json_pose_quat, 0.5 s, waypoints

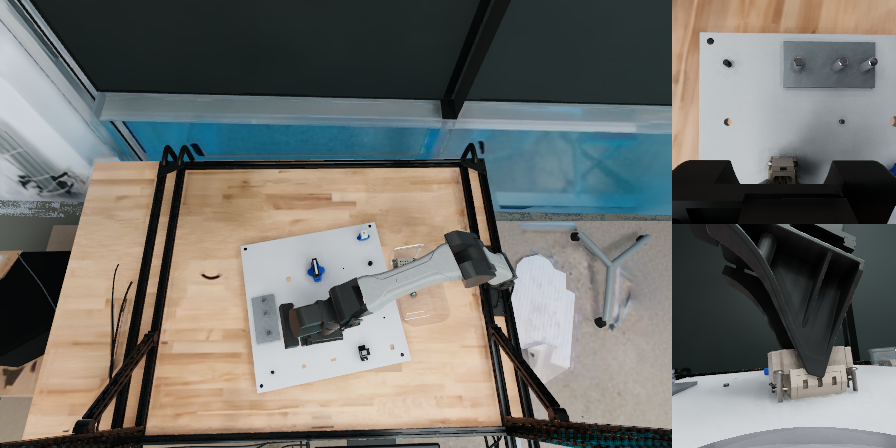R 449 135 57, 33 6 -94, 19 -98 0, 30. Camera 451 302 1063, -2 -41 -91, -100 1 2
{"arm": {"position": [0.449, 0.135, 0.057], "rotation": [0.015, -0.981, -0.096, -0.171], "gripper": 0.030}}

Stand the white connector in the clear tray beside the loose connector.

{"arm": {"position": [0.407, 0.111, 0.107], "rotation": [0.016, -0.982, -0.082, -0.167], "gripper": 0.020}}
